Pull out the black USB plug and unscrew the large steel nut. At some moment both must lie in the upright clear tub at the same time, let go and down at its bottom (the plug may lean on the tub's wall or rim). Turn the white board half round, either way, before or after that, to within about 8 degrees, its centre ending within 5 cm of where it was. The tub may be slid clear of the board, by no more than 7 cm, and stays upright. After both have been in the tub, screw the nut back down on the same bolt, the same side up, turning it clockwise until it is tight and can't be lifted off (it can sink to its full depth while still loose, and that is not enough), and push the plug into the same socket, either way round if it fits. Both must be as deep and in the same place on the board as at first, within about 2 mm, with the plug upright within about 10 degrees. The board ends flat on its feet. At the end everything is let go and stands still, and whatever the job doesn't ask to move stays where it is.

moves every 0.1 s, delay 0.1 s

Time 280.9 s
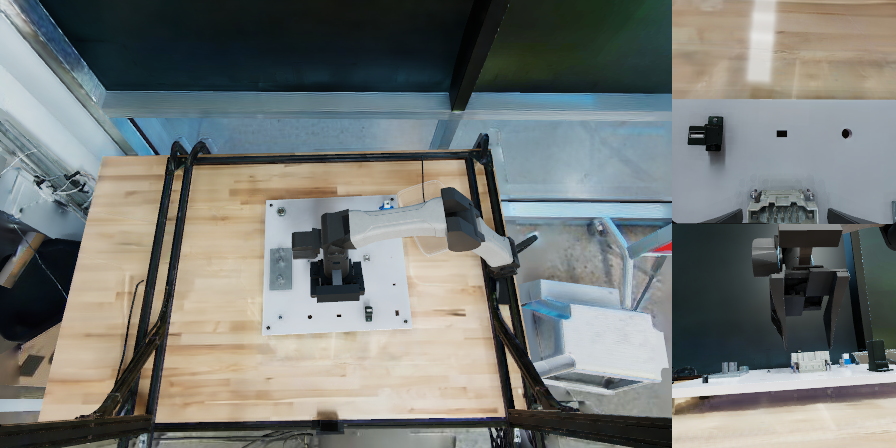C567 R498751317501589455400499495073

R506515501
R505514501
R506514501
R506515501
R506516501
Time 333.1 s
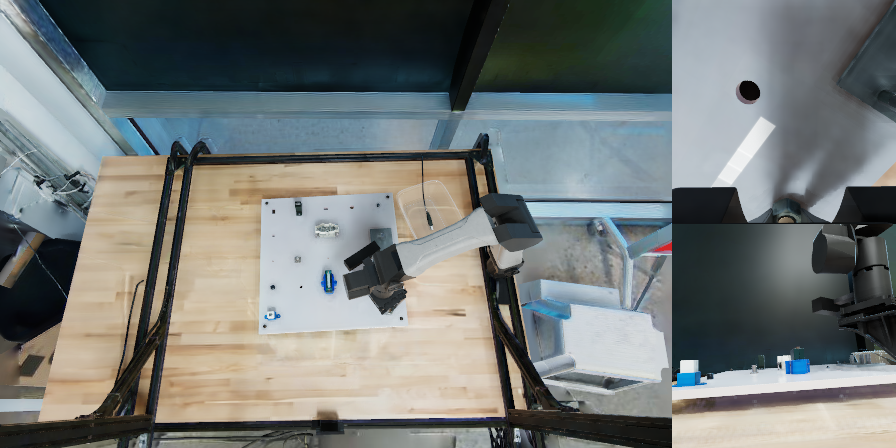C567 R531760303499600499583501556020

R502502500500512499490
R502501500500512499490
R502501499499512499490
R502502500500512499490
R502501499500512499490
R502501499499512499490
R502502499499512499490
R502502500500512499490
R502501499500506499514
R502500499500500499507
R502500500500500499516
R503499500
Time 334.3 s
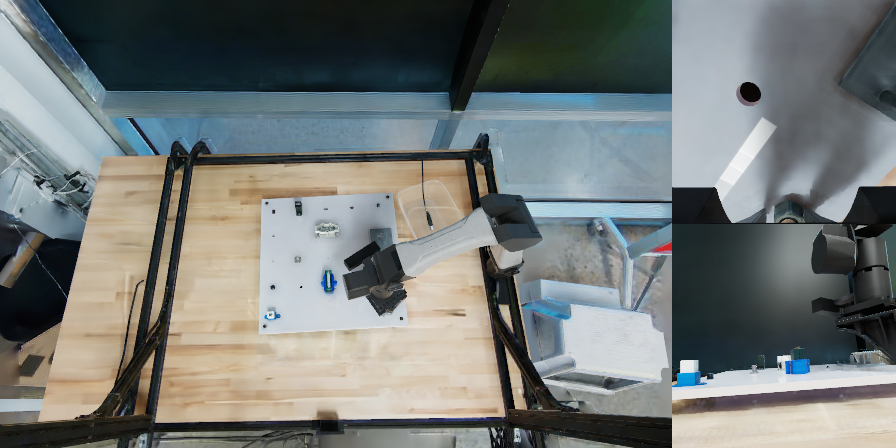C567 R530760303499600500583501555030

R503497500500501499506
R505498501
R505498502
R505498502
R502487502
R501477502500501500500
R496463504499503504500
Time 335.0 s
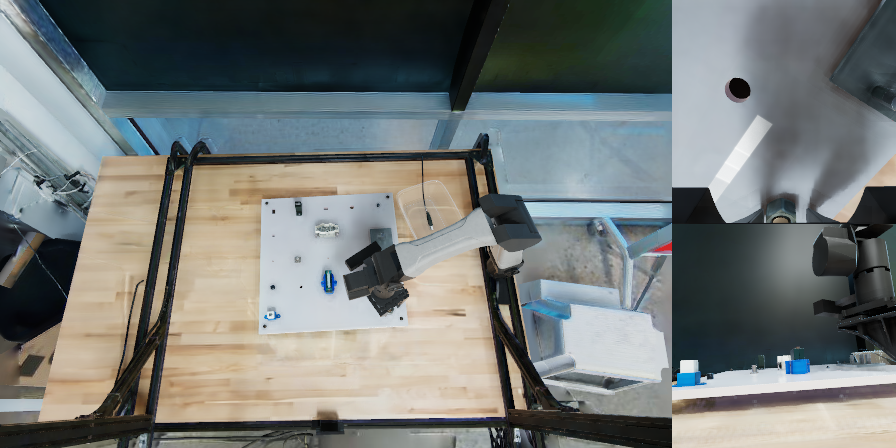C567 R533760303502600500583498555036

R495452508499505506500
R501456521498506506500
R503464530498506508500
R504476531498505508500
R514486533499503504500
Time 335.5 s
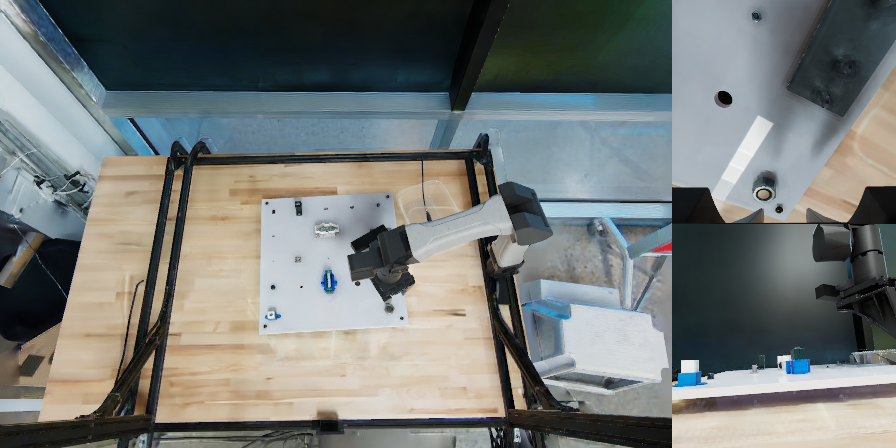C567 R534749310502600499587499549036

R521493535500502502500
R523495537500502501500
R523494538
R523494538500500502500
R523494537500500502500
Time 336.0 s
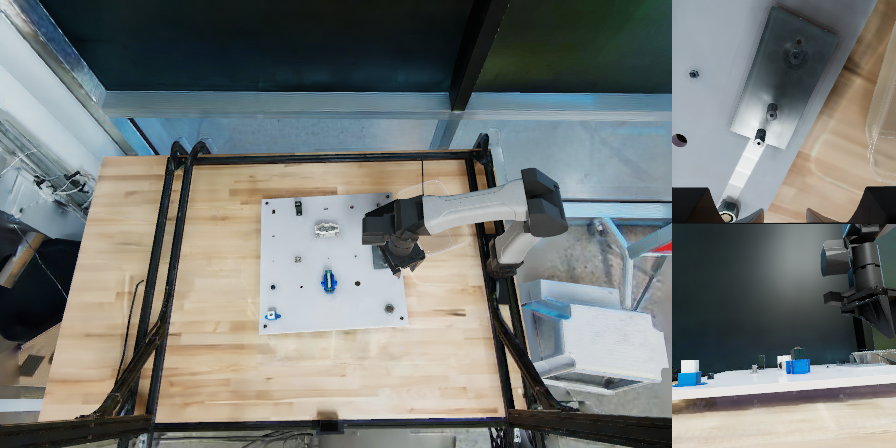C567 R542747327502600499590499543036

R524495537500500502500
R524495537500500502500
R524496537500500502500
R523496537
R524496536500499502500
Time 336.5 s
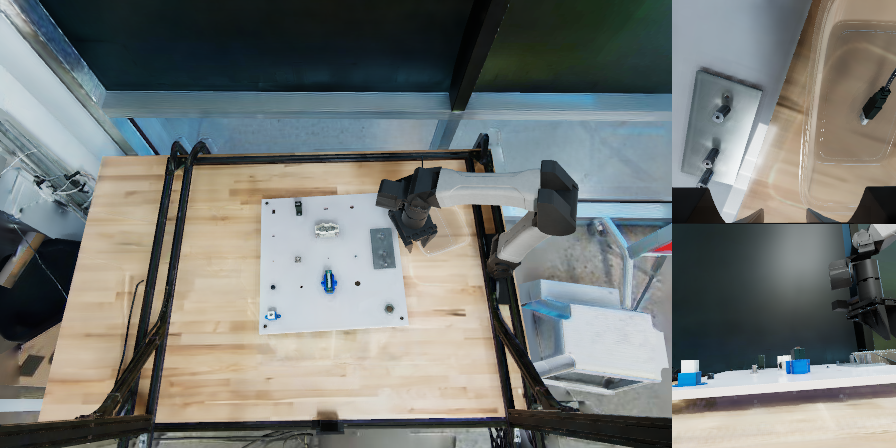C567 R551747344502600498593499537036

R524496536501499502500
R524497535501499502500
R524498536501499502500
R522499532
R519505527501498501500
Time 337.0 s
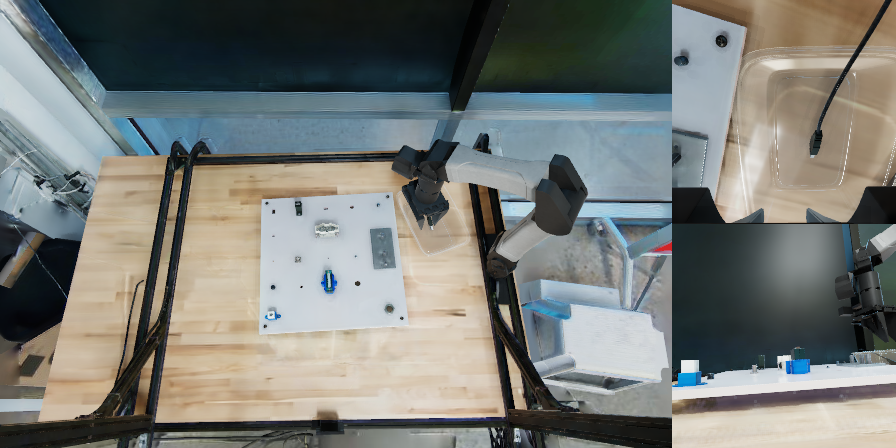C567 R559747358502600498595499533036

R514511520501498501500
R511514517500499501500
R509516509
R506515504499500500500
R503514500
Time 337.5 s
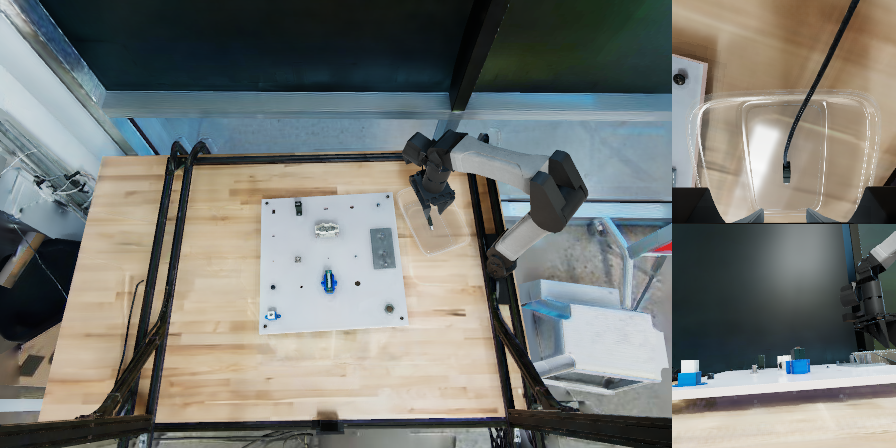C567 R563751366501600498595500532036

R502512500
R502511500
R502510500500501500500
R502510500
R502509501
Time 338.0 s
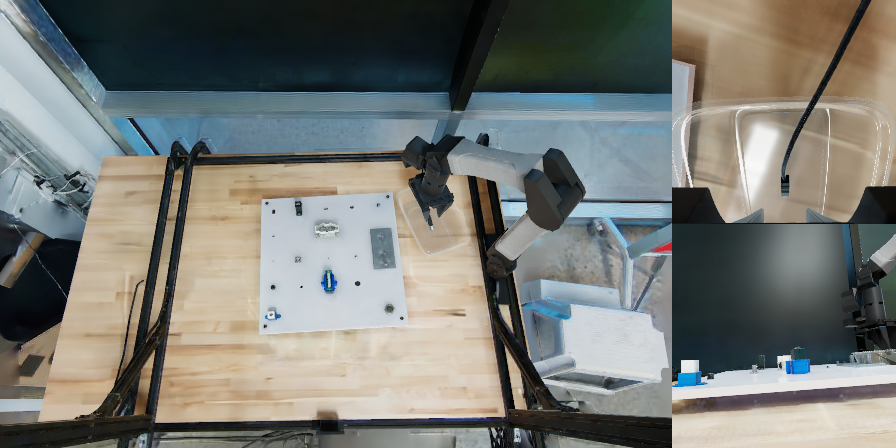C567 R564756366501600498595500532036

R502507500
R502504500
R502502500
R501502501
R501502501
R501502501
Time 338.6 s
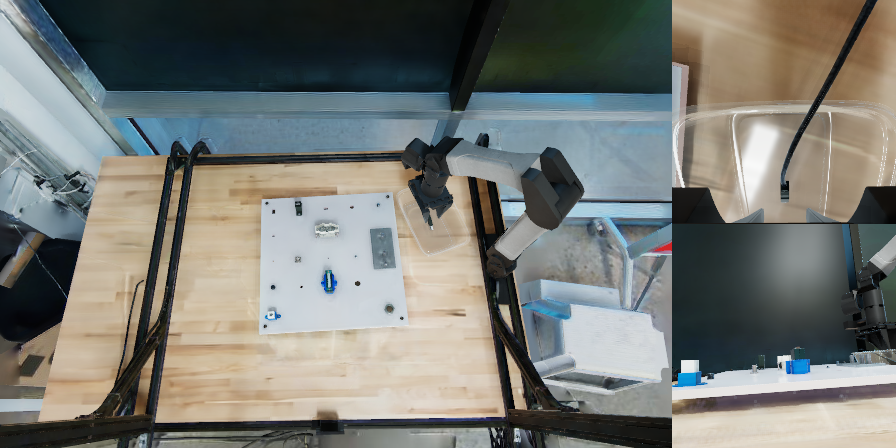C567 R564757366501600498595500532036

R502501500
hold
hold
hold
hold
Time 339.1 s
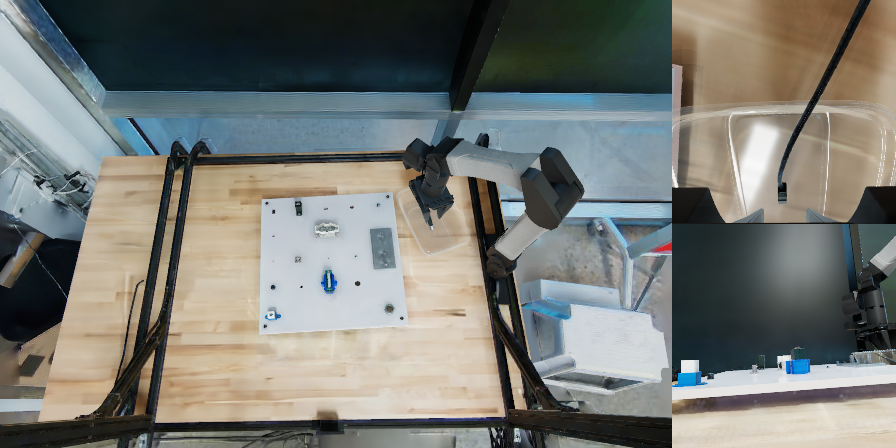C567 R564758366501600497595499531036

R498504502502500503500
R496508503504499504500
R498506501503499504500
R499504500502498502495
R498503500502498502495
R497503501502499502500
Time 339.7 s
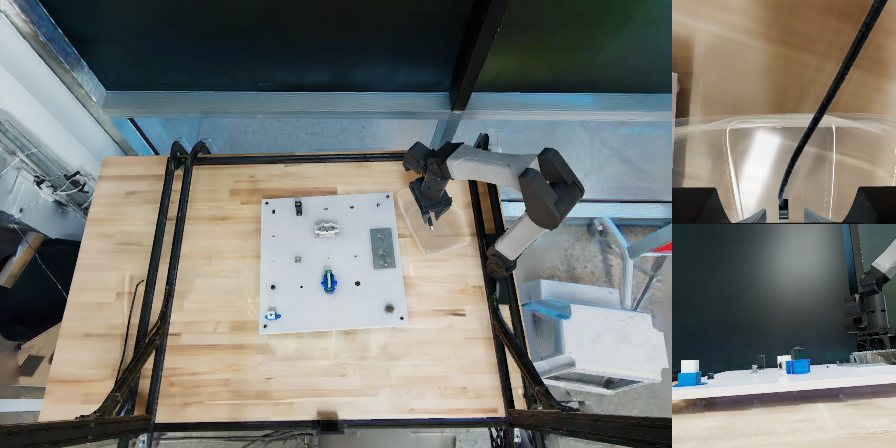C567 R564761367498600500595501532031

R499505500
R499506500
R499506499
R500504499
R500503498
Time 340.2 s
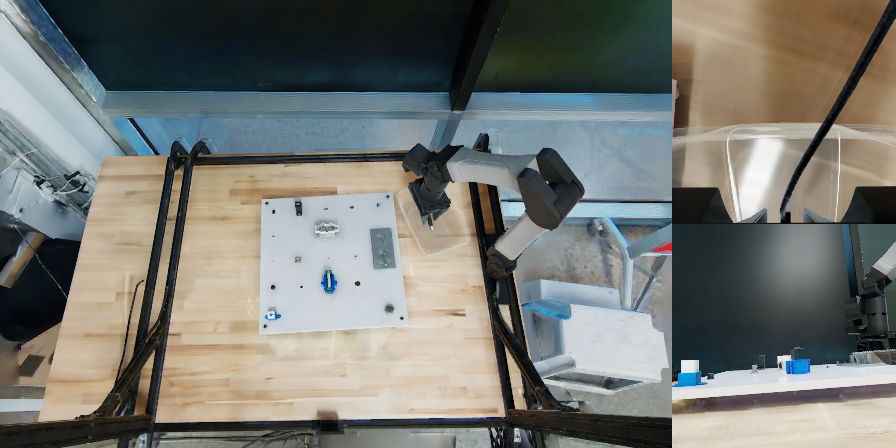C567 R563764367497600502595503532031

R500502498
hold
hold
hold
R500501499499499500469
R500501499499499500469
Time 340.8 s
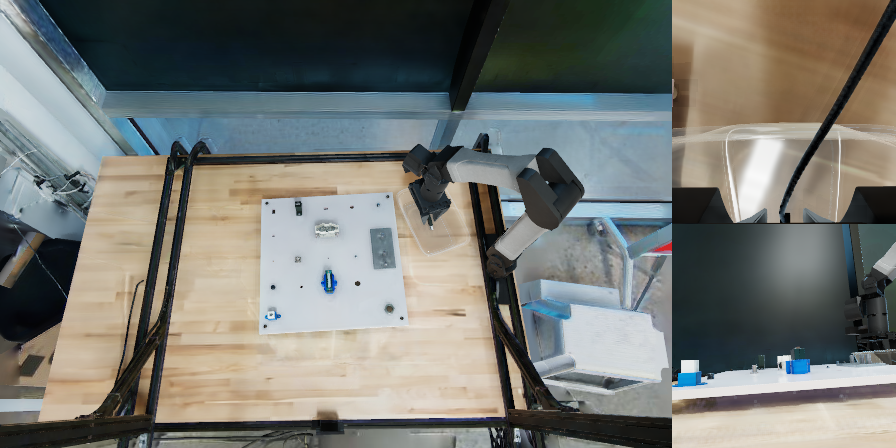C567 R563764367497600502595503532024

R500501499500499500484
R499500499500499500495
R500500500500500500495
R500500500500500500495
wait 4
R500481500501498501495
R500463500502495503495
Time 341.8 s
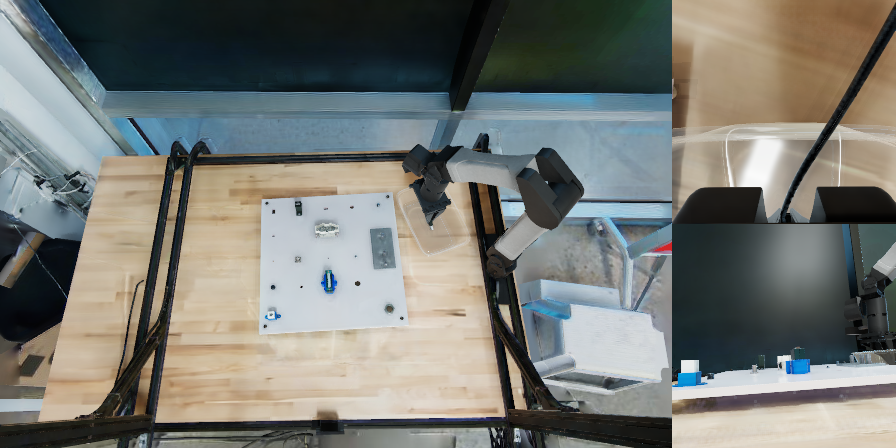C567 R564764367497600502595502532006

R495447503505493507495
R483436512510492513495
R473441513511490515495
R469450509511487515495
R461462506510484515495
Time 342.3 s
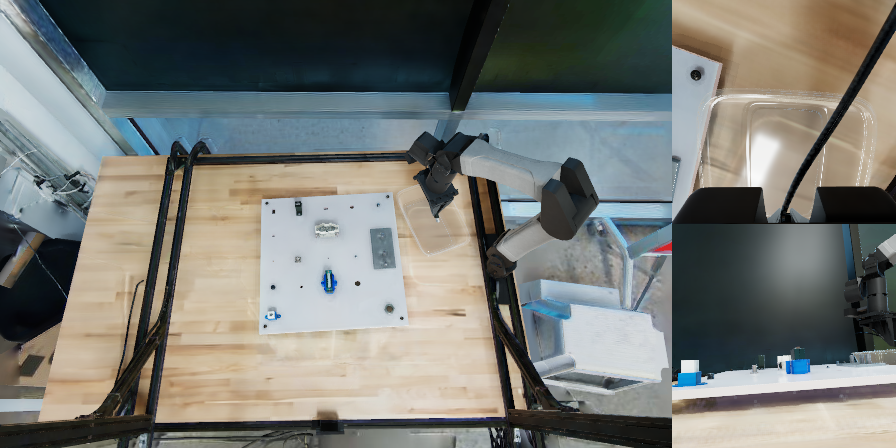C567 R562747367491599506590506542006

R457468505510483516495
R451471506511482517495
R449473506511482517495
R464477504508487513495
R464481503507487511495
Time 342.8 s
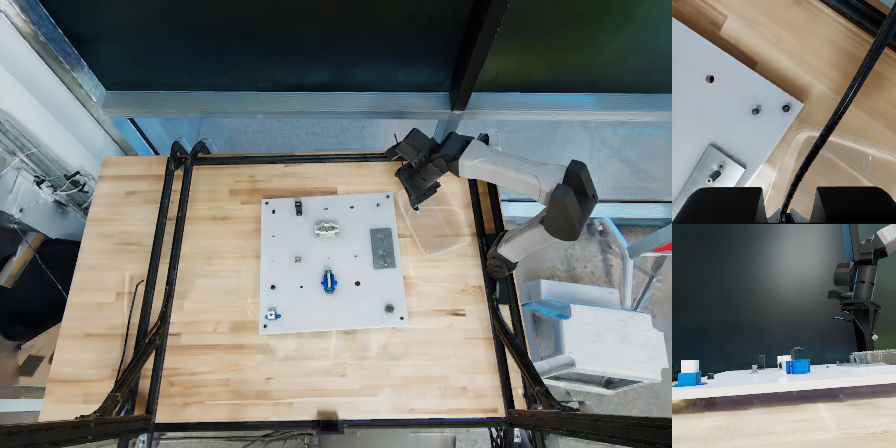C567 R546740369472595514577514562006

R460482504508486512495
R463483504507488511495
R463483503507487511495
R458483504508485512495
R462483503506487511495
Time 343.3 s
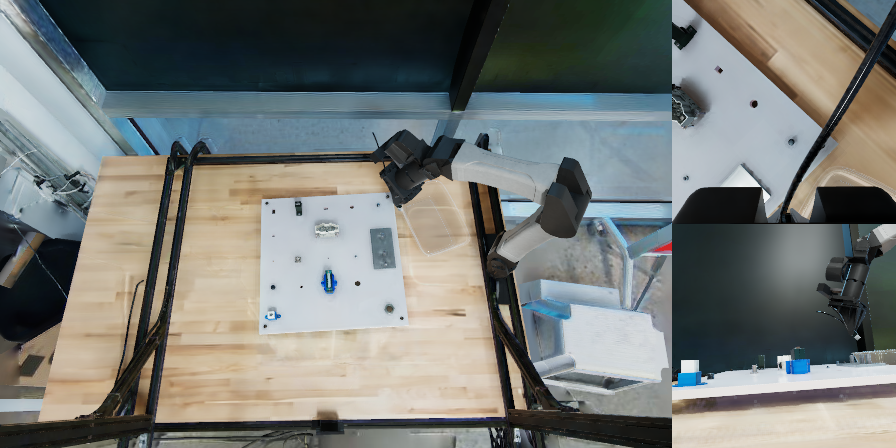C567 R533739370459590517564516575006

R461484501506486511495
R457485502508485513495
R461485502507487512495
R461486501507486511495
R457486502507485512495
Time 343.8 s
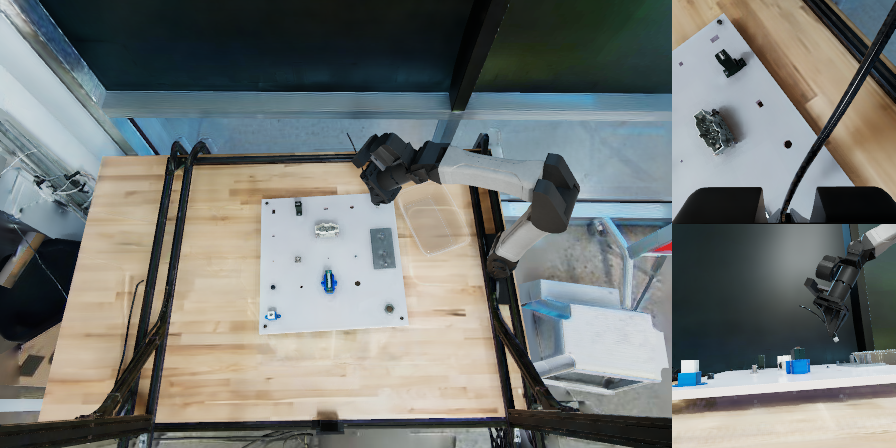C567 R521740371447583516551516585006

R460485501507487511495
R460485500507486511495
R456484501508485512495
R460484501507487511495
R460485500507485511495
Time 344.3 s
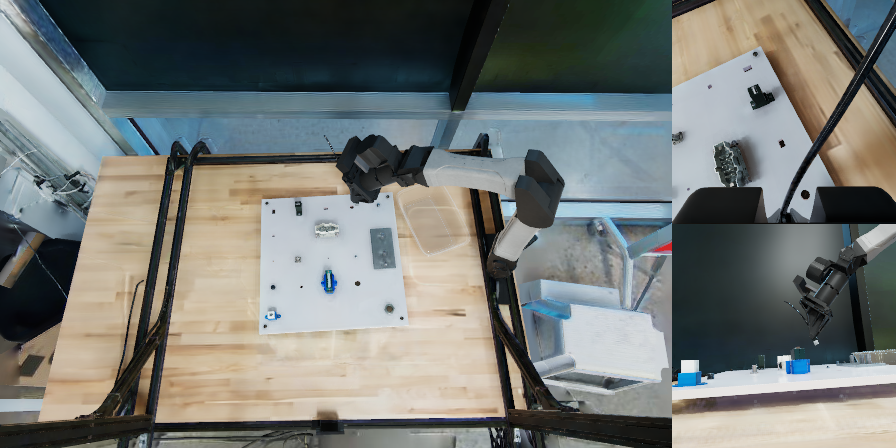C567 R507740373435575514535513593006

R455485500508484512495
R460484500507486511495
R459485499507485511495
R456485499507484512495
R460484500506487511495
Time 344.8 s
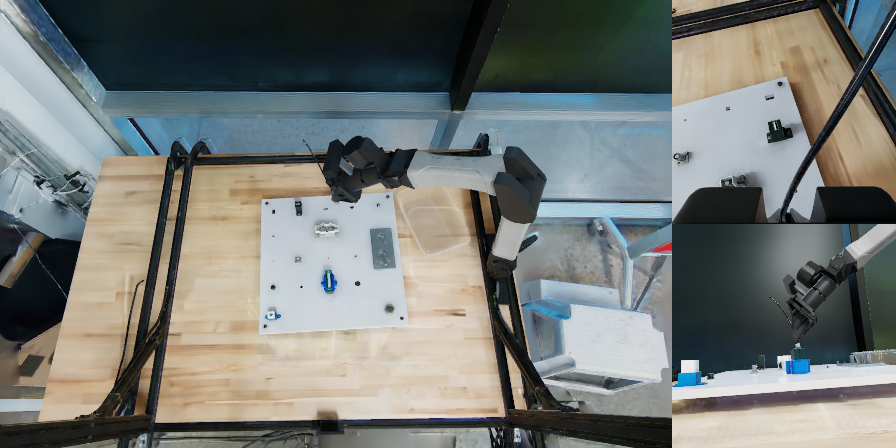C567 R494741374426566508518508598006

R464487498505488509495
R465488498505489509495
R464487499505490509495
R473487497504492507495
R476487497503494506495
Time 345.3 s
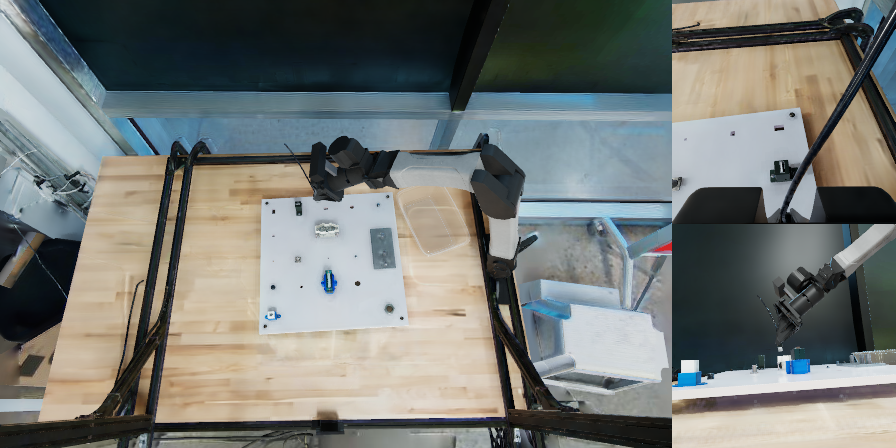C567 R482743375420560501504503600006

R476486498503495506495
R476486499502496506495
R478487499502496506495
R480487499502496505495
R481487499502496505495
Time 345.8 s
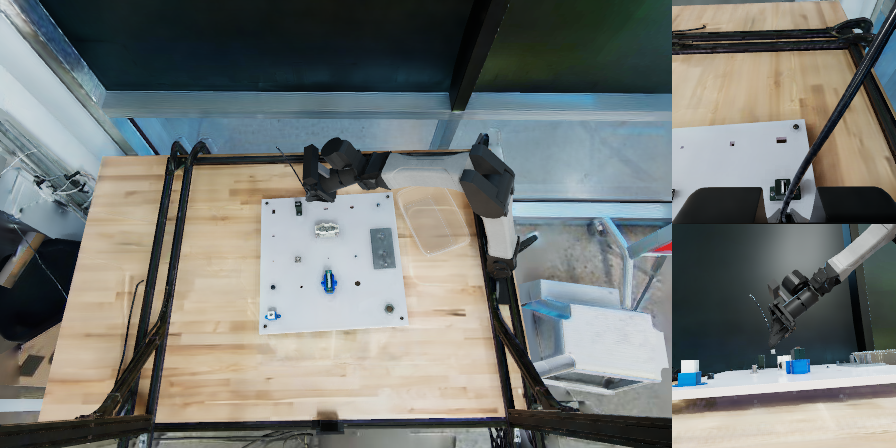C567 R477744376418558500501501600006

R481486498502497505495
R481486498501497505495
R483485498501497505495
R486485498501498505495
R488484498501498505495
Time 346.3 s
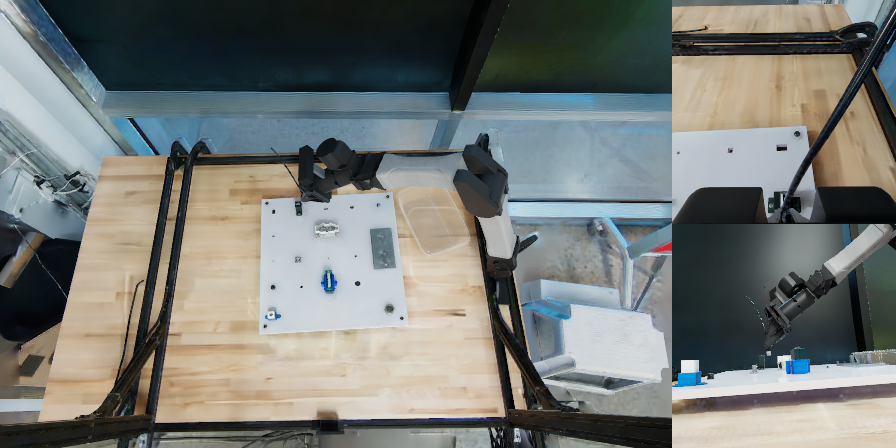C567 R474744376418557499499501600006

R489485498501498504495
R490486497501498504495
R490486497501498504495
R492488498500498503495
R494491499
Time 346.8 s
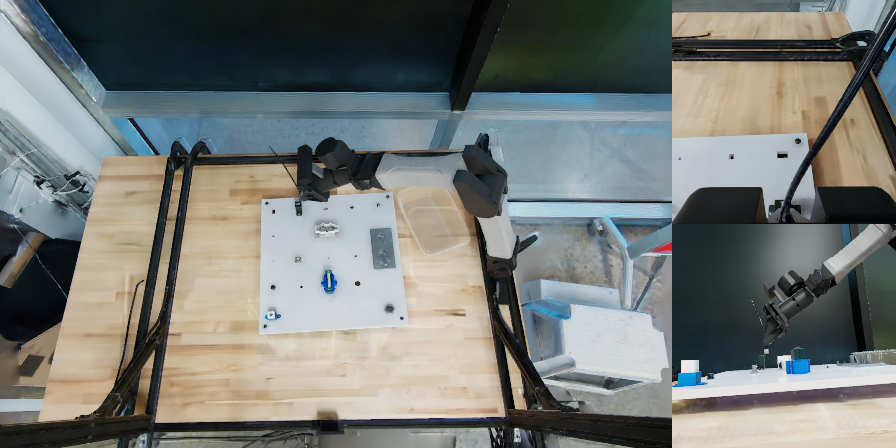C567 R472742375416554498497500600006

R498496500
hold
R502504500
R502503500
R502503500
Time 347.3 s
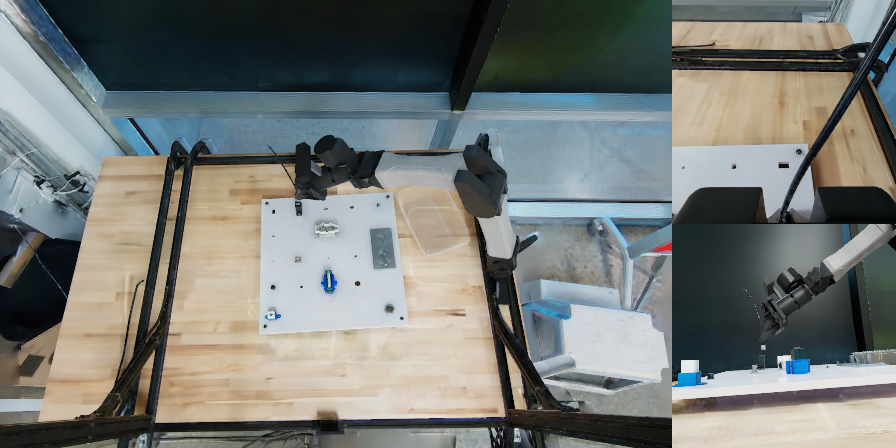C567 R471740375415553497496500600006

R501502501
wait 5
R499501500
R497501500501501501495
R495502500
R494502500501501502495
R495501499
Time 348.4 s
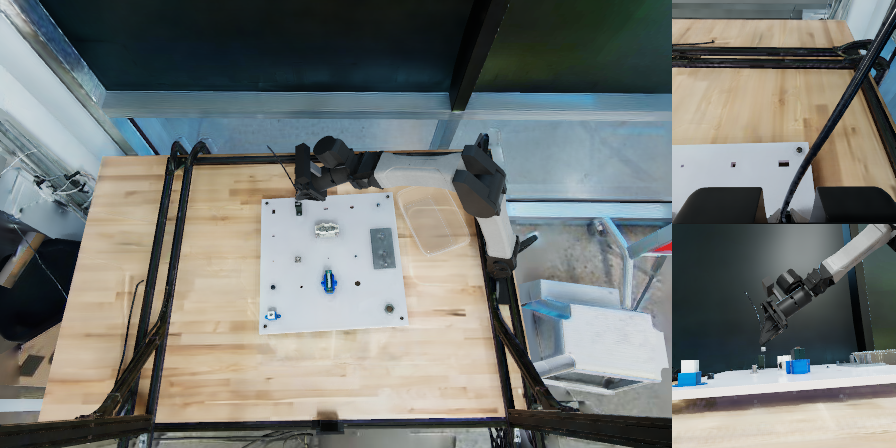C567 R471741375415553497496500600006

R496500499
R497500499
R497499499
R498499499
R498498499
R498499499
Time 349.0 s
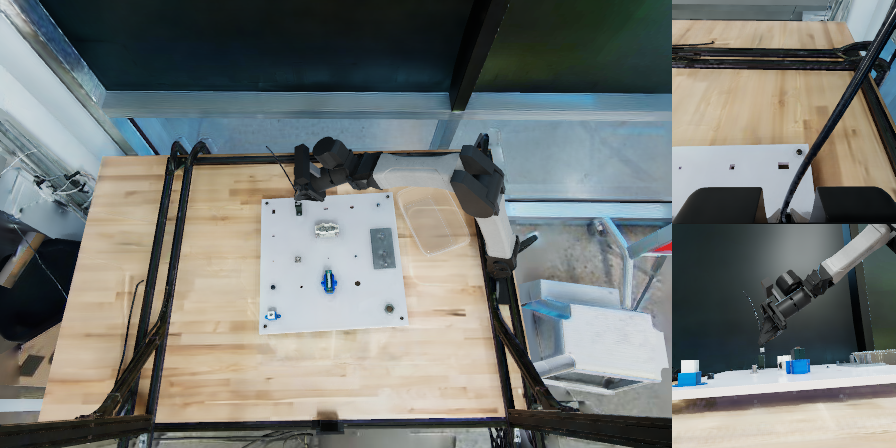C567 R470742375415552497496499600006

hold
hold
hold
hold
hold
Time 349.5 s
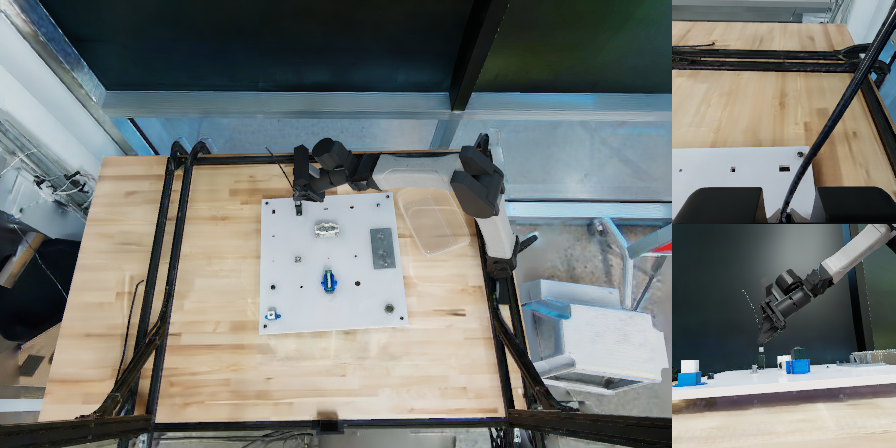C567 R469741375415552498496499600006

hold
hold
R501503500
R501505500
R501507500499499498495
R503510500499500497495
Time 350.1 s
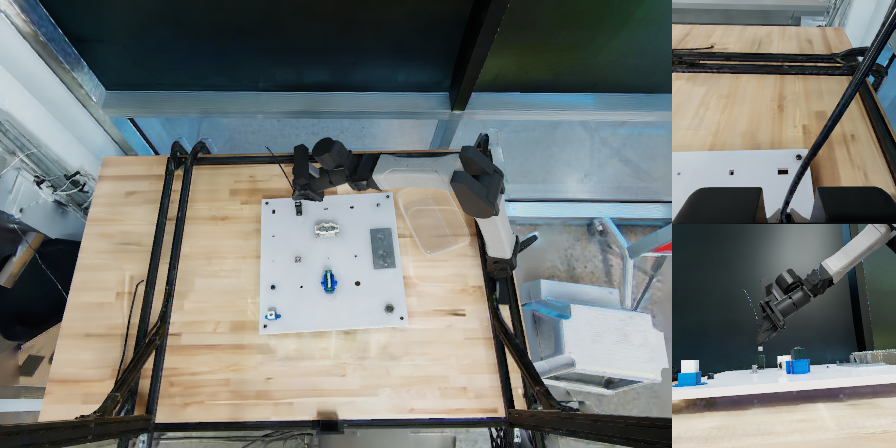C567 R469741375414551498497498600006

R503511500499500497495
R502509500
R502509500
R502510500499500498495
R503509500
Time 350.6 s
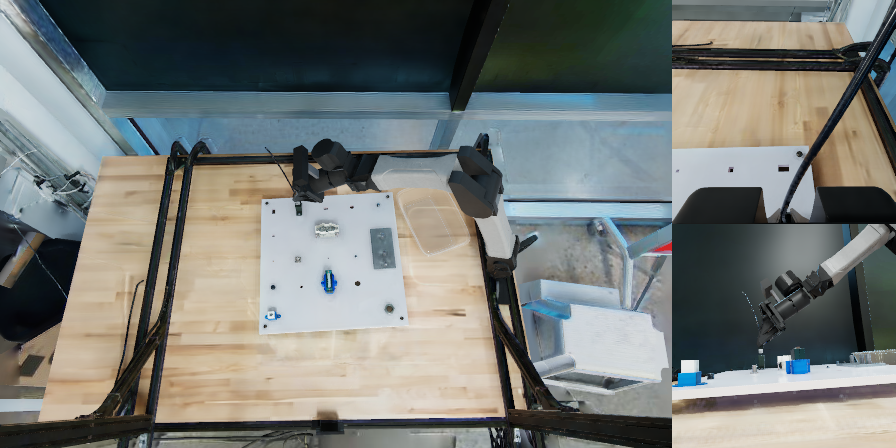C567 R469742375415552498497499600006

R503508499
R503507499
R503507500
R503507500
R503507499
R503507500
R503507500
R503506500
R502506500
R502506500
R502506500
R502505500
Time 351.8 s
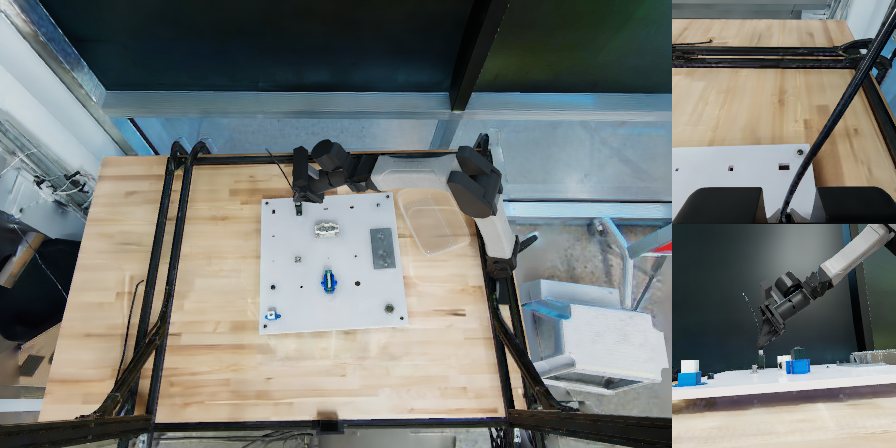C567 R469744375415553498497500600006

R502501500
R502501500
R502501500
R502501500
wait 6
R504514499499500496495
R507527498498501493495
R512539497496501490495
R517551496495501487495
R521561495494501484495
R524570493494501482495
R523568492494501482495
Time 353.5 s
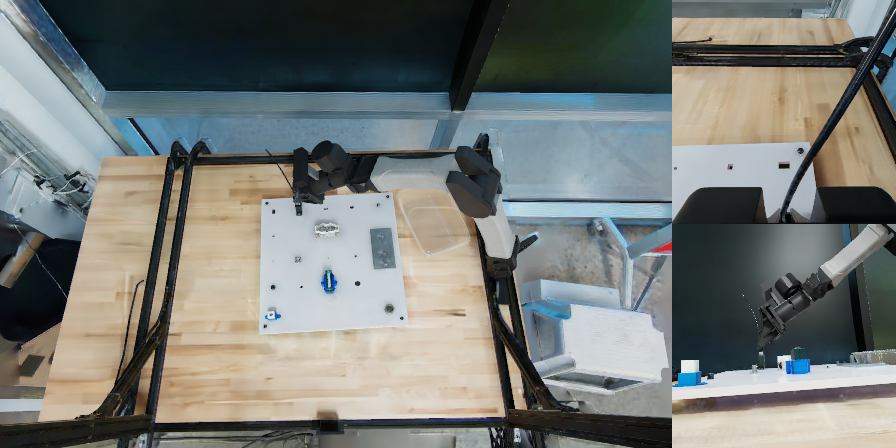C567 R469745375415553498497499600006

R523568492493501482495
R523567493493502482495
R523567493493502482495
R523567493493502482495
R523566493493502482495
R523566493493502482495
R523566493493502482495
R523566493493502482495
R523566493493502482495
R523566493493502482495
R523565494493502483495
R523565494493502483495
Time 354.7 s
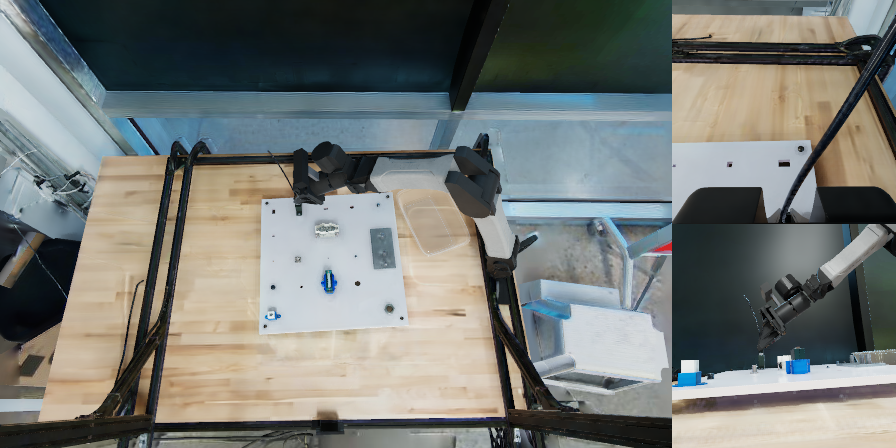C567 R469746375415553498496499600006

R523565493493502482495
R522564492493502482495
R522563492493502483495
R522563493493502483495
R523564494493502482495
R523563494493502483495
R522563493493502483495
R522564492493502482495
R523564493493502482495
R523564493493502483495
R523564494493502483495
R523564493493502482495
R522564493493502483495
R522564492493502483495
R523564493493502482495
R523564493493502482495
R522564493493502483495
R522564493493502483495
R523564493493502482495
R523564493493502482495
R522564493493502483495
R522564493493502483495
R523565493493502482495
R523565493493502482495
R523565494493502483495
R523565494493502483495
R522565493493502482495
R516552494495501486495
R510540496496501490495
R506528498497501494495
R502516499498501497495
R501509500498501498495
R498500500499500500495
R498500500
R498501500
R498501500
R498501500
R498501500
R498501501
R498501501
R498501500
R498501500
R498500501
R498500501
R498500500
R498500500
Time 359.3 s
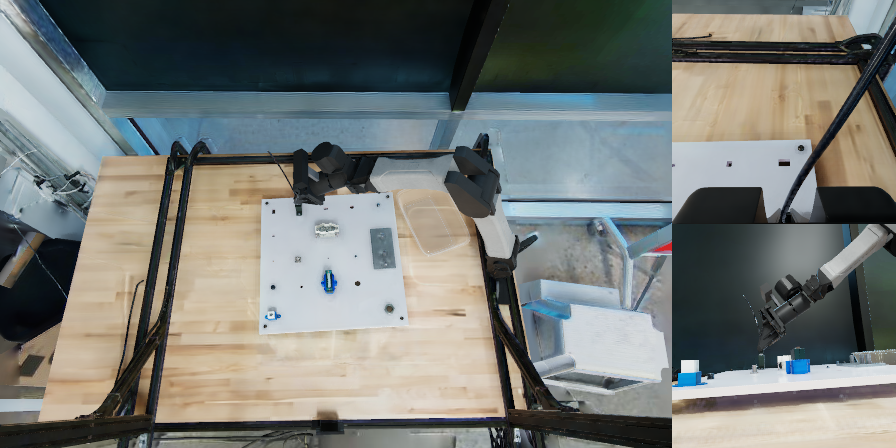C567 R469746375415553497497499600006

hold
R499498500500501501514
R499495500500500501507
R499495501500500501524
R497487502502500503512
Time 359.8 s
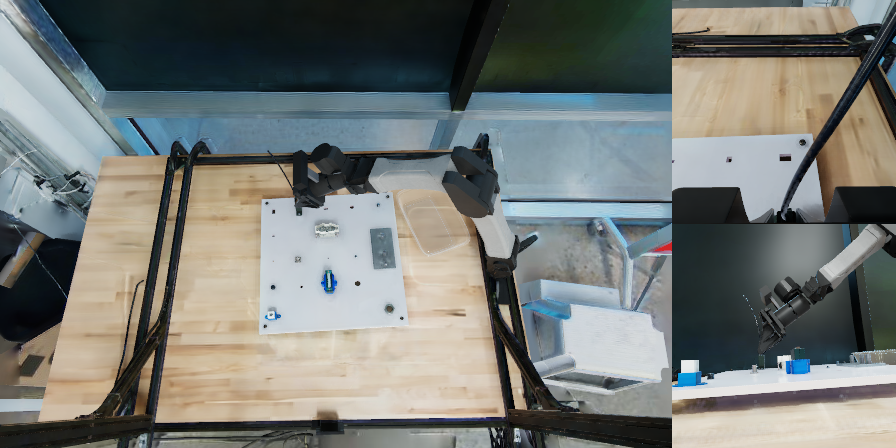C567 R470749375417556497497501600020

R496484501502500504509
R495480501503499505500
R495478502503500506500
R495478503503500506500
R495478503503499506500
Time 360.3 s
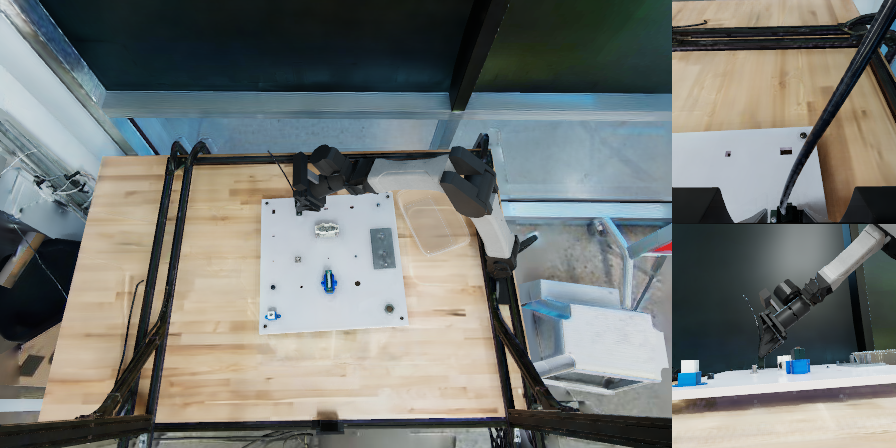C567 R470750375418557497498502600030

R496480502503499505505
R497481501502499504505
R497482501502499504500
R497482501502500504500
R497485500502499503500
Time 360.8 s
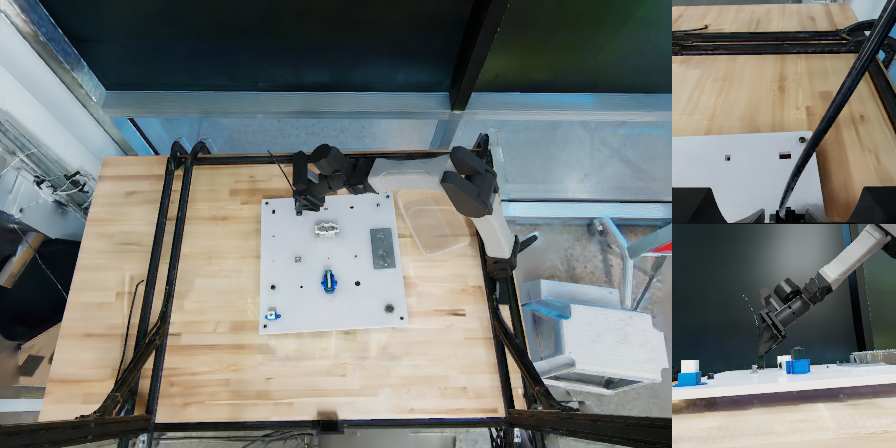C567 R470749375417555497498501600035

R498490501
R508493501501500501507
R518493500500500500507
R528490499499500499517
R533494499499500498513
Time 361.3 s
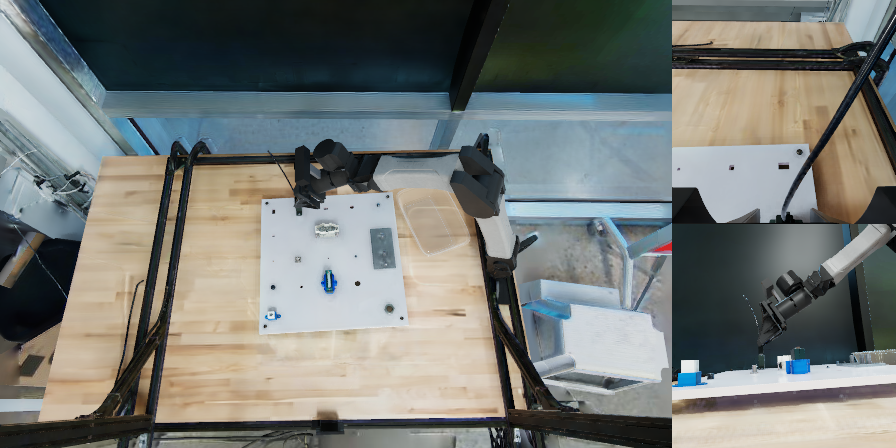C567 R470741375414551498497499600046

R531503500498499496507
R537505498497499495517
R543503496497498494518
R535506495497498495509
R520507496498498497500
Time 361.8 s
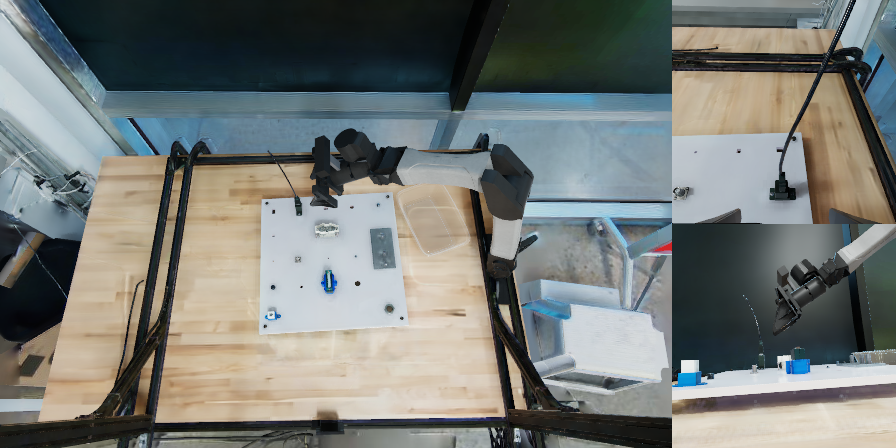C567 R482732376414551500498498600075

R510516495497498496500
R509525494496499494500
R509526495496499494500
R509526495496499494500
R507521496497499495500
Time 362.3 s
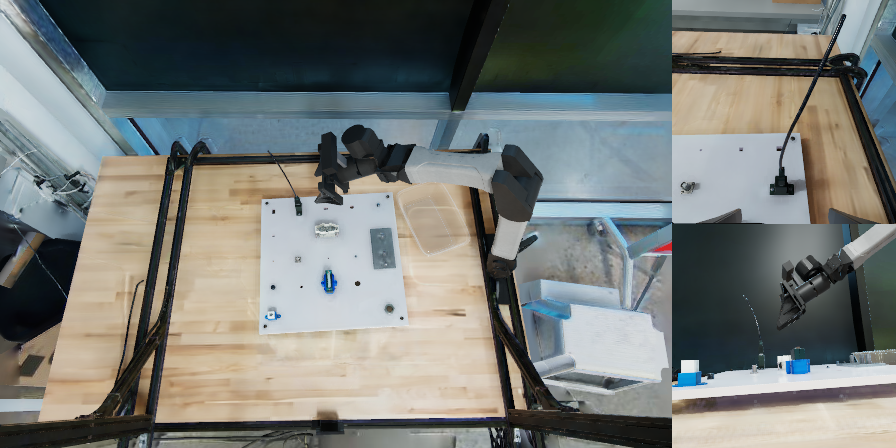C567 R485730376413550499497498600075

R504514499498500497500
R502510500
R501508501
R500506501
R499505501
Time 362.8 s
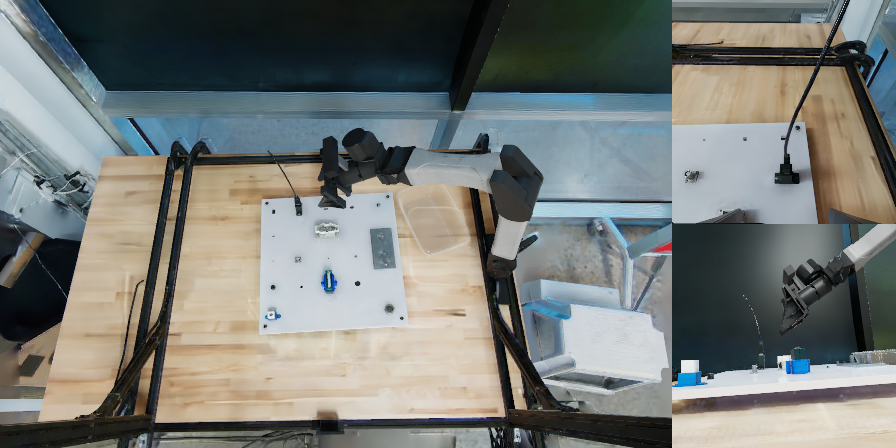C567 R486734375415552498497499600075

R499505500
R499504500
R499502500
hold
hold
hold
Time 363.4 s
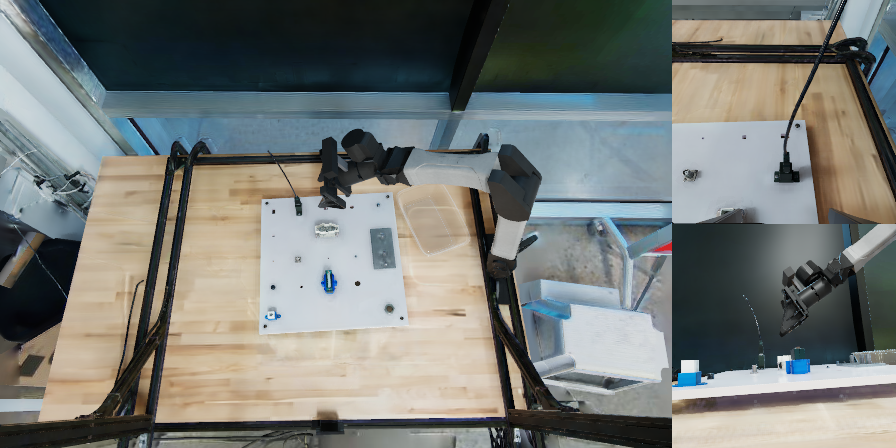C567 R486735375415553498497500600075

hold
hold
hold
hold
hold
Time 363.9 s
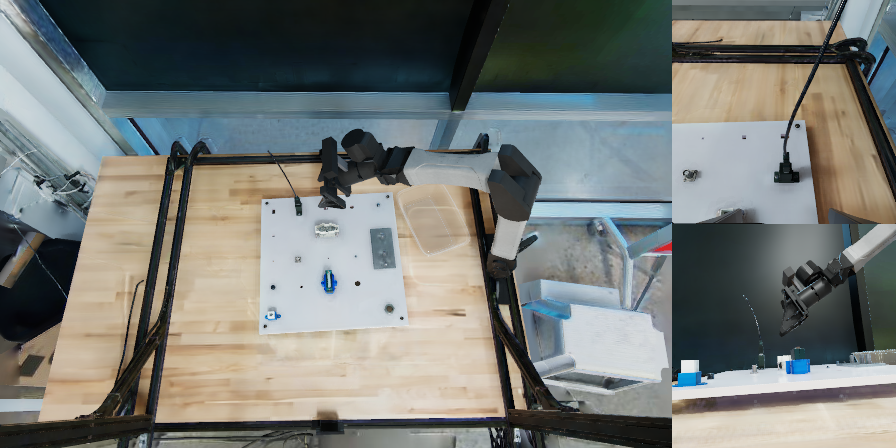C567 R486735375415553498497500600075

hold
hold
hold
hold
hold
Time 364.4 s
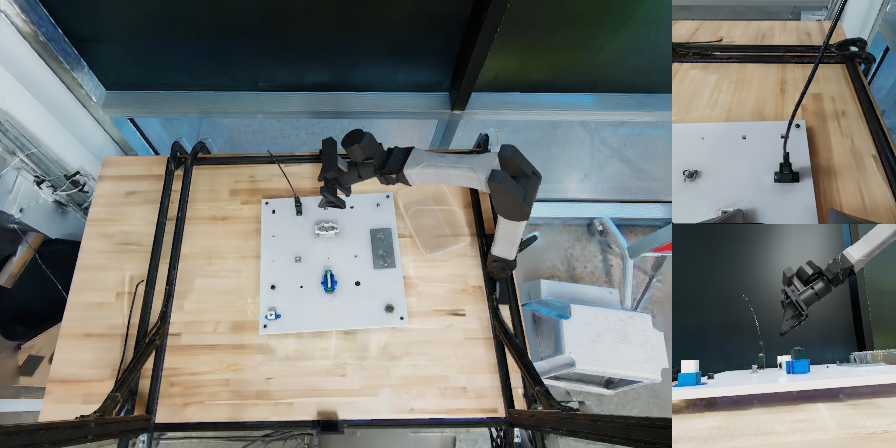C567 R486735375415553498497500600075

done
